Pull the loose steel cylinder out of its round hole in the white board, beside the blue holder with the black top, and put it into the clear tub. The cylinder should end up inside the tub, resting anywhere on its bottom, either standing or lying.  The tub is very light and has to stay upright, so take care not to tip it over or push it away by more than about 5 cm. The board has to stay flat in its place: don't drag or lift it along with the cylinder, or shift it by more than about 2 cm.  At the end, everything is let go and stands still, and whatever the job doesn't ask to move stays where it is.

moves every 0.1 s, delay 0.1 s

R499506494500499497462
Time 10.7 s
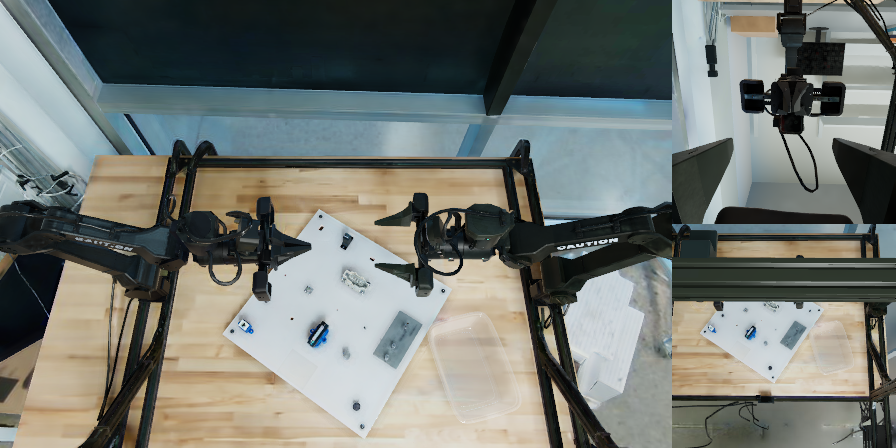C565 R517690328400507502498502400080

R498513489501497494462
R497528476502494488474
R496539467502493484492
R495547458502491480500
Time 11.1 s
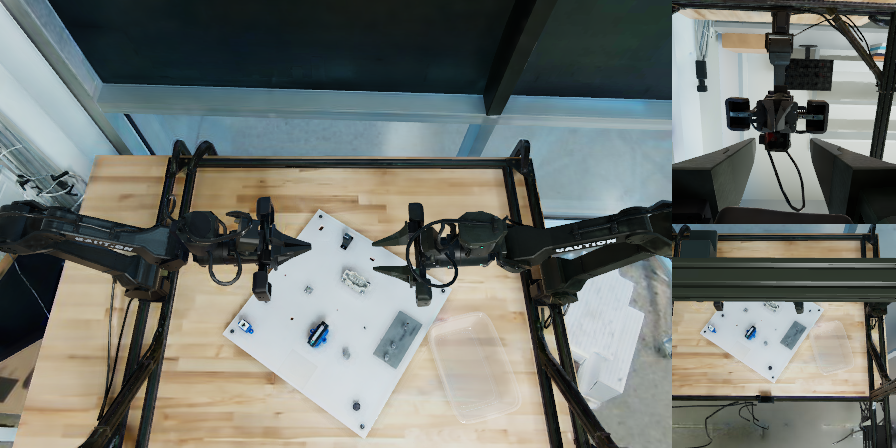C565 R517697322402518497504503400043

R494549457503490479500
R494550455503489478500
R494551455503490478500
R495546459502491480500
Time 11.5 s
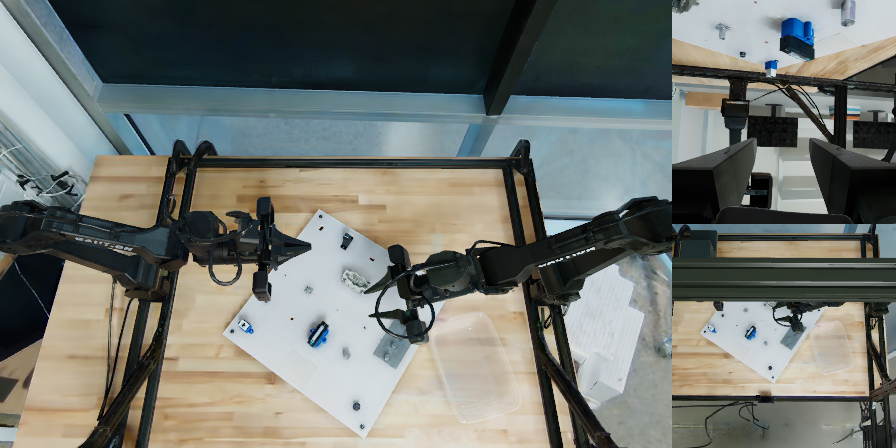C565 R515717304413546485519504402042

R496543463502491482500
R497534471502493485500
R497528475501494488500
R498519484501497492500
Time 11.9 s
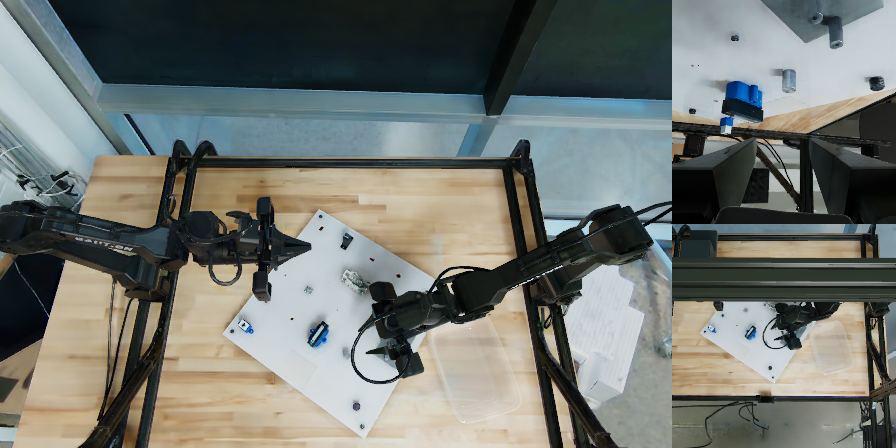C565 R513732290428566478531501405042

R499513490501498495500
R500507496
R500503499
hold
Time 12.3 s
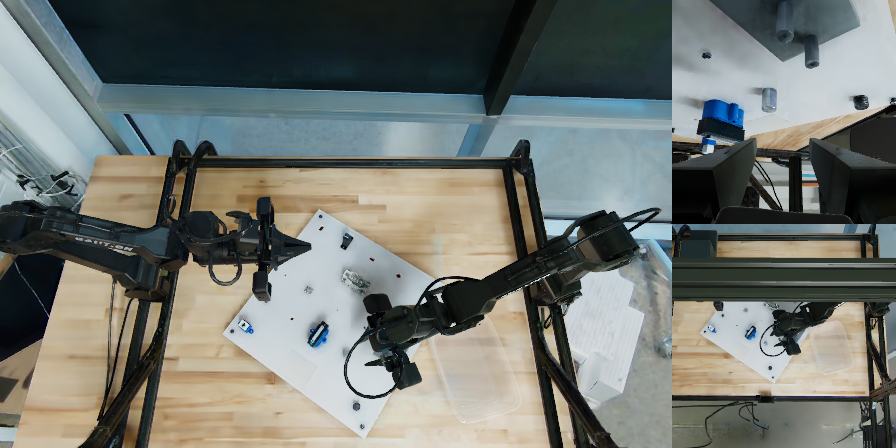C565 R513737286433570476533500406042

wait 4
R497503500501500497495
R493505500501501495495
R486510500503501491500
R481515501504501487500
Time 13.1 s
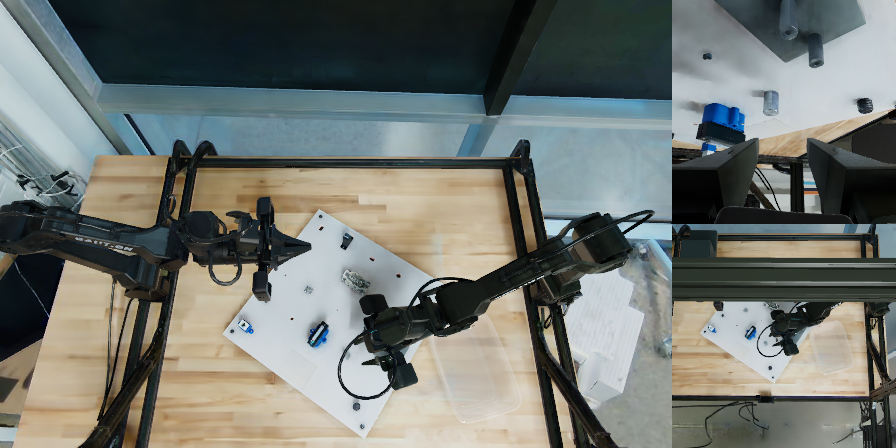C565 R511738286436574478533500406038

R484517502504501487500
R490520502504501487500
R496518500503501490500
R499514500502501493500
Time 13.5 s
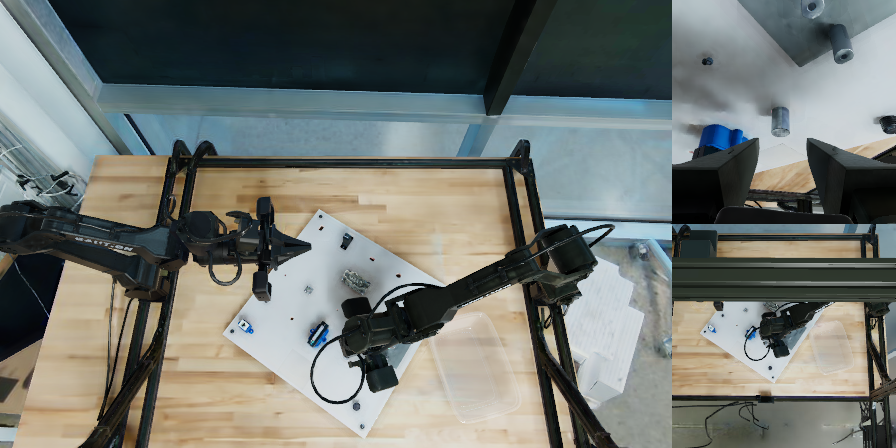C565 R506746287450585483531500405038

R500510500501500497500
R500507500
R500503500
hold
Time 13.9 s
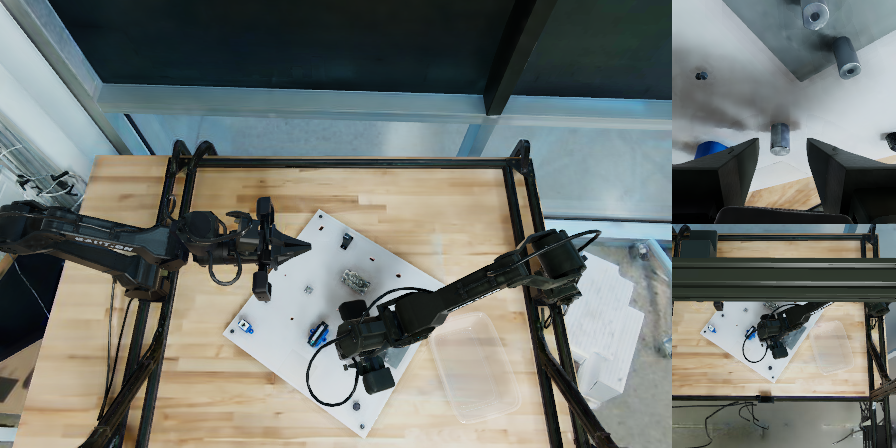C565 R505749287453587484531499405038

hold
hold
R501500500500500499462
R501501500500500499462
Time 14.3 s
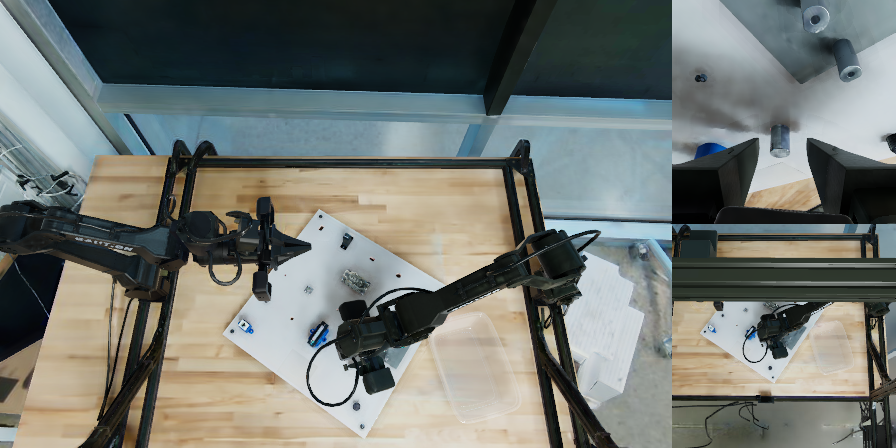C565 R505749287454587484531499405032

R500501500500500500476
R500500499500500500485
R500500499500500500485
R500501499500500500485
R500498500
R500494499
R500486498
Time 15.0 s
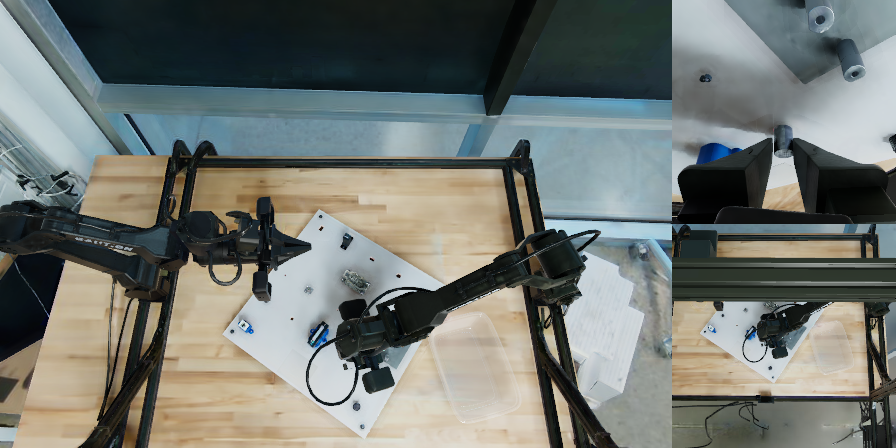C565 R505749287454587485530500405016

R500480499
R500473499
R499469500
R499475500
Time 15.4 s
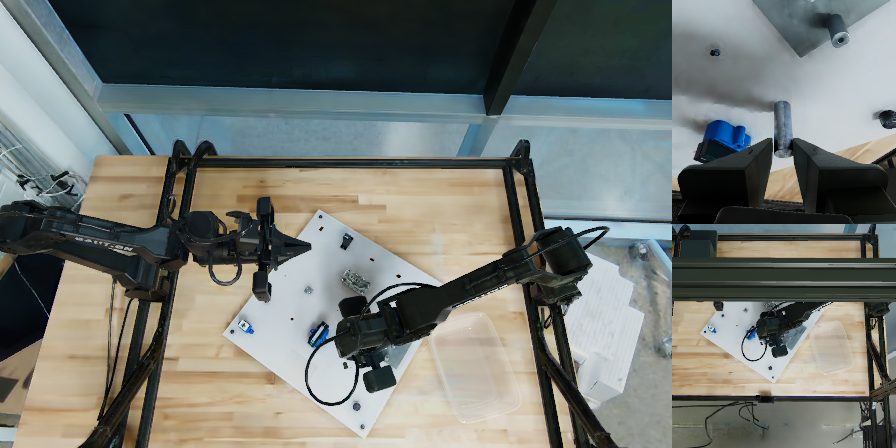C565 R505743287454588485531500405016

R500482499
R501492499
R500496500
hold
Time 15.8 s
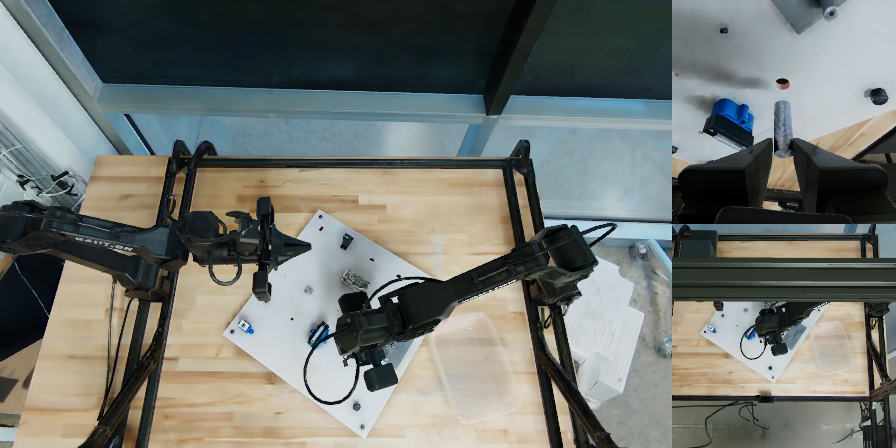C565 R505735287454588485531500405016

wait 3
R507493499500498500490
R515488499500497500490
R535484497500494500490
R551482495500491500490
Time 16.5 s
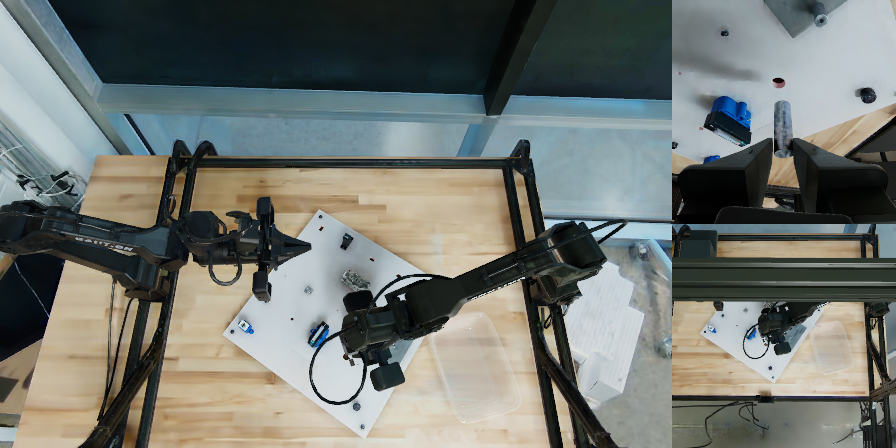C565 R508732287454587484532500405016

R564488493500490500490
R569495494500490500490
R572501494500489499490
R570500495500489500490
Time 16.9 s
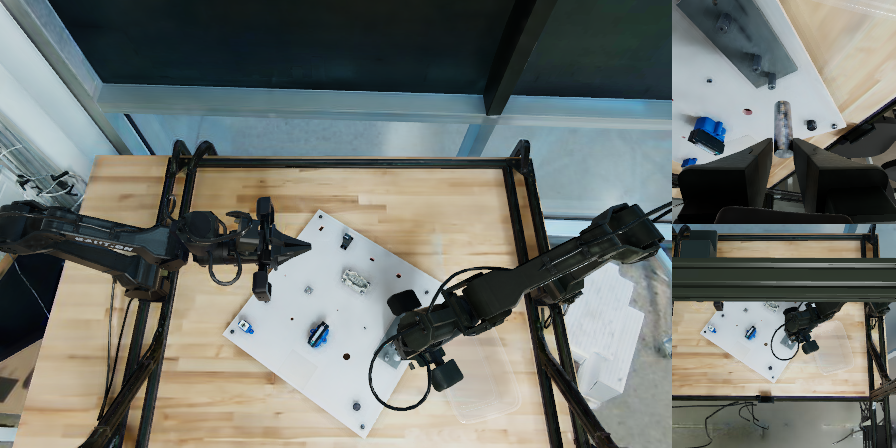C565 R535726284456587477546500411016

R570502494500489500490
R570504494500489500490
R557519496500490500490
R543533497500491500490
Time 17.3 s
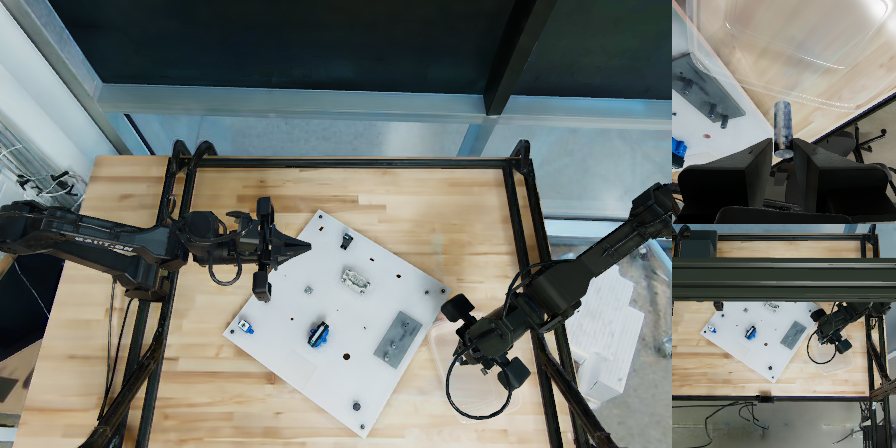C565 R560726282460587471558499419016

R523541499501495499490
R510540499
R502534501
R501529501
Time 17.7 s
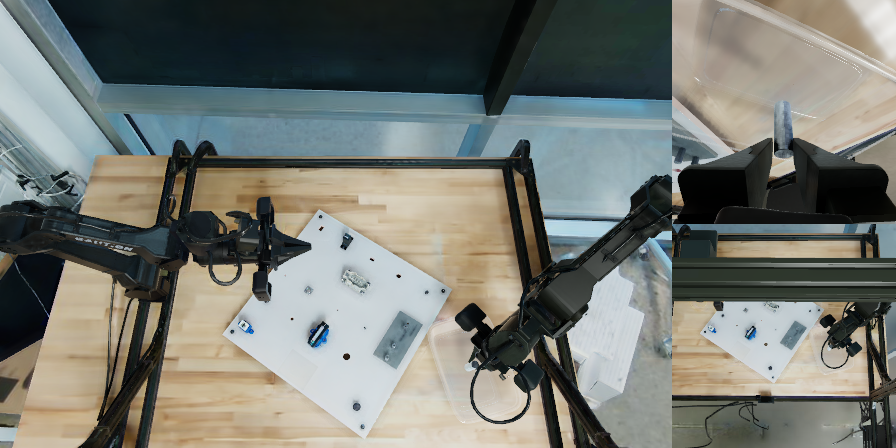C565 R571742282462587468564500424016

R500519500
R501514500
R500507501
R500503501
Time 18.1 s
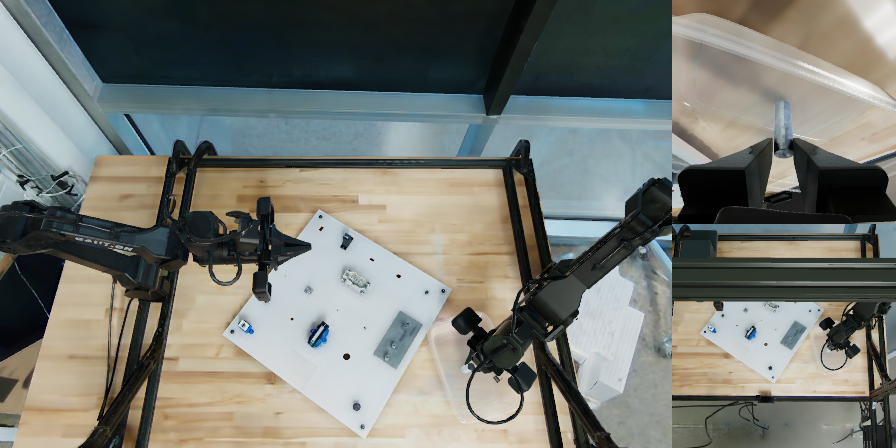C565 R571749281462587468564500423016

hold
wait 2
R501501500500499500523
R501501500500499500523
R501501500500500500519
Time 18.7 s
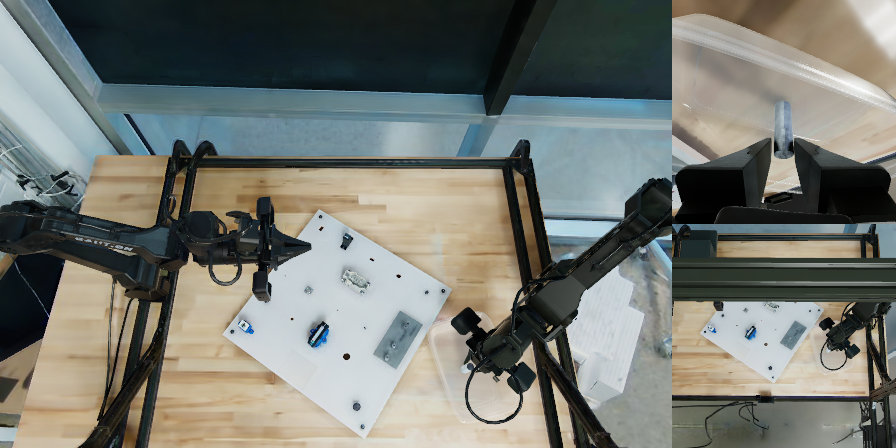C565 R571749282462587468564500423018

hold
hold
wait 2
R500492500
R499484500
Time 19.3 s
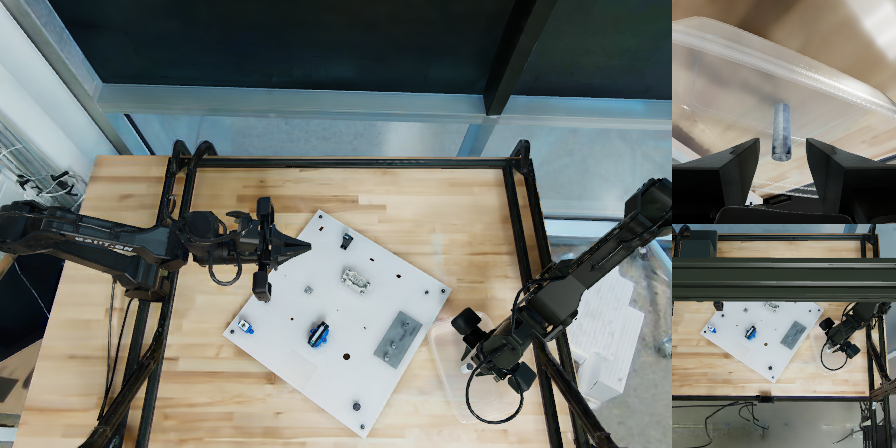C565 R571749282462587468565500424037

R502467502496500504500
R505453504493500509500
R510448508490500513500
R513449511487500515500
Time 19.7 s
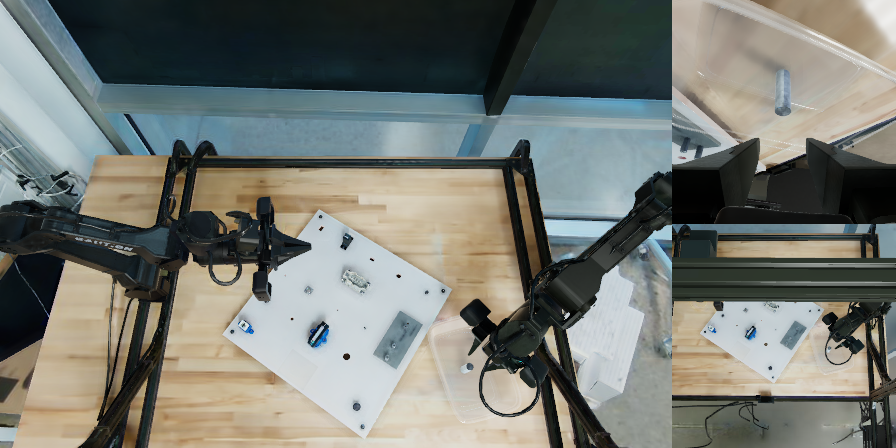C565 R573735283456581462565500424037

R511463510490500512500
R507476506494500508500
R503489502497499504500
R501496501
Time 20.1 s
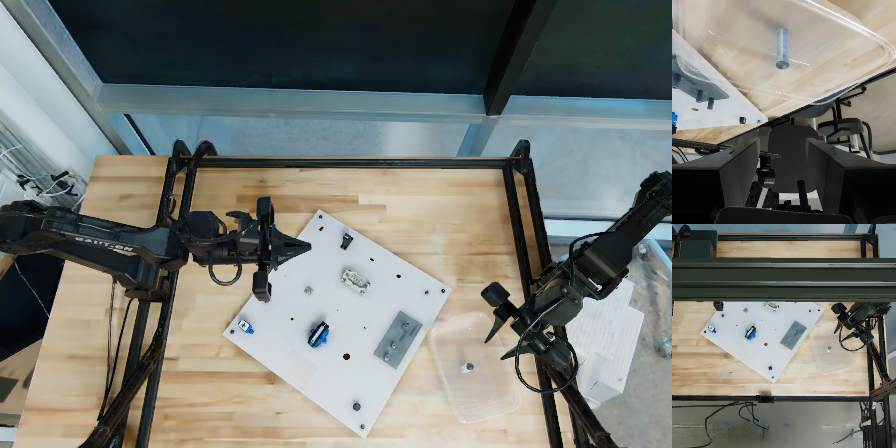C565 R576722286445569453565500424037

hold
hold
hold
hold
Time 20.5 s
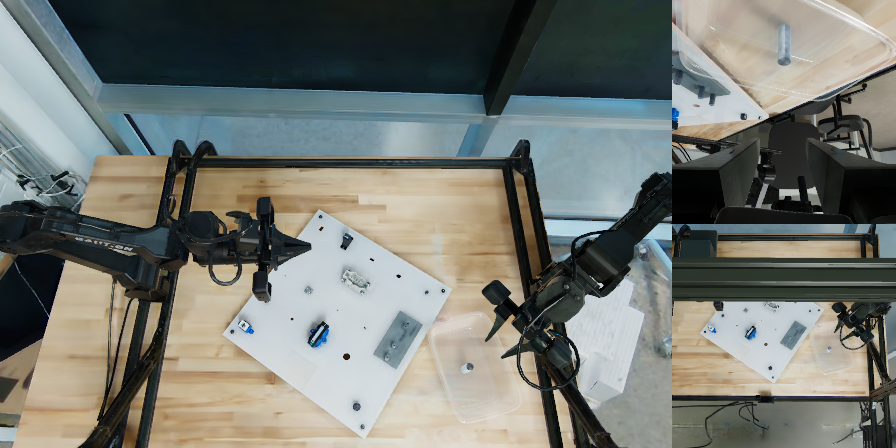C565 R576721286444568453565500424037

hold
hold
hold
hold
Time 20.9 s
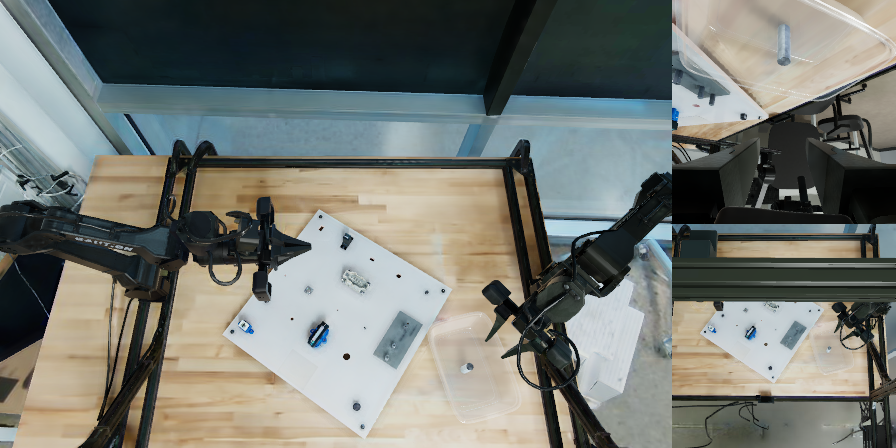C565 R576721286444568453565500424037

hold
hold
hold
hold
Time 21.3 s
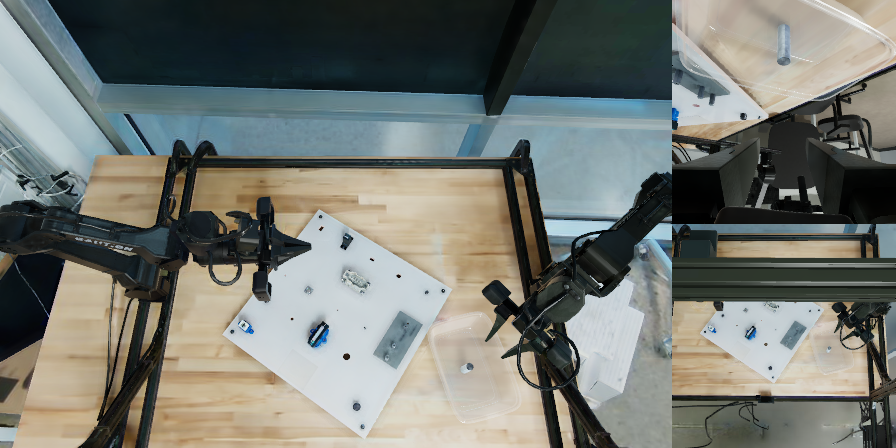C565 R576721286444568453565500424037

hold
hold
hold
hold
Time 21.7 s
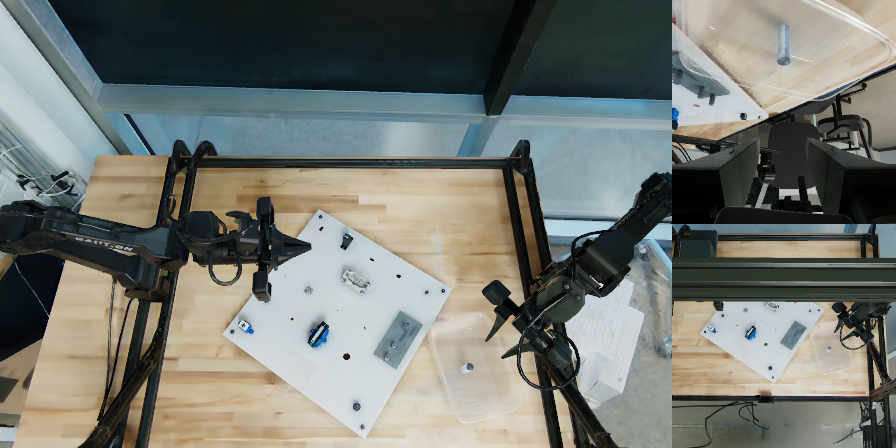C565 R576721286444568453565500424037

done
